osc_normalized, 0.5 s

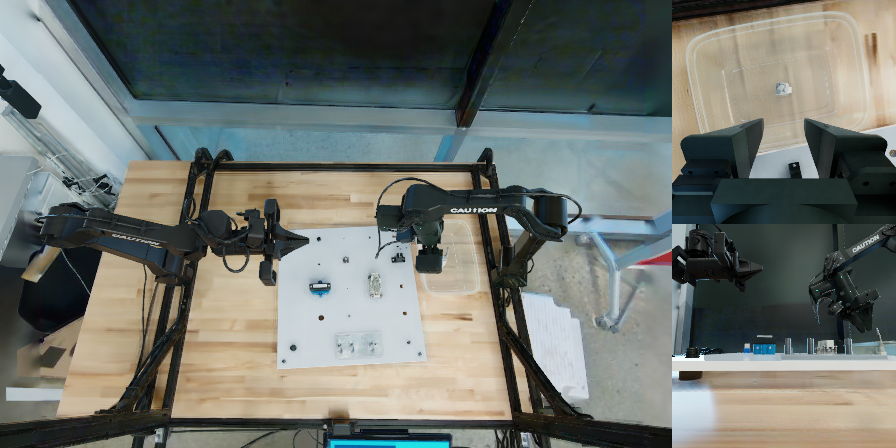R 211 -51 109, -37 7 -93, 15 99 1, 41. Camera 473 297 1017, 0 -42 -91, -100 -1 0

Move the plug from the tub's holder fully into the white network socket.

[-0.206, 0.030, -0.223, 0.034, 0.272, 0.007, 0.33]
